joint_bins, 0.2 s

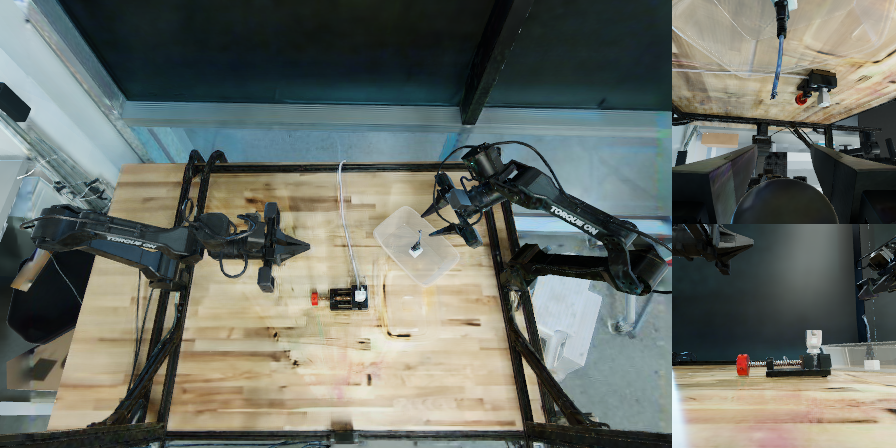R joints -47 59 44 -43 -48 -50, 253 -85 190, 79 24 -56, -29 96 -1, 47. Camera 468 305 1019, 1 -43 -90, -100 -1 -1

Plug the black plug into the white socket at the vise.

114 142 138 101 128 93 130
